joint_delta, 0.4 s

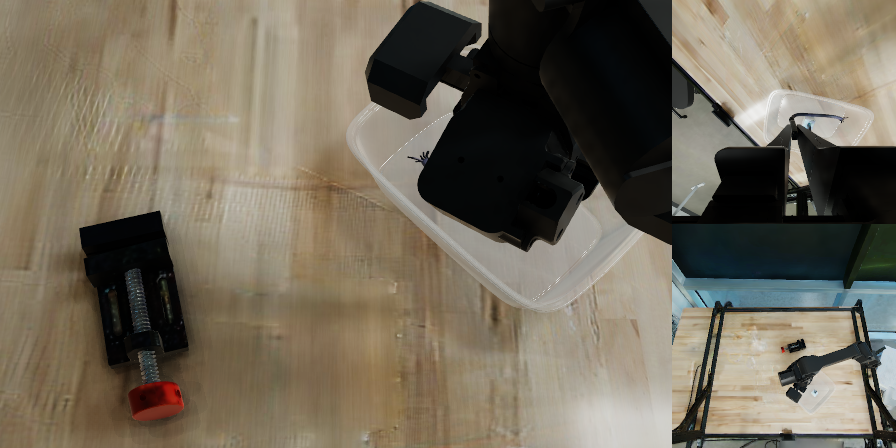R joints 18 124 122 -86 -9 53, 392 158 152, -1 17 -99, -57 -81 -13, 5. Camera 637 38 556, -47 1 -88, -1 100 1

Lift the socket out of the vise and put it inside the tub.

R502519473520500502495
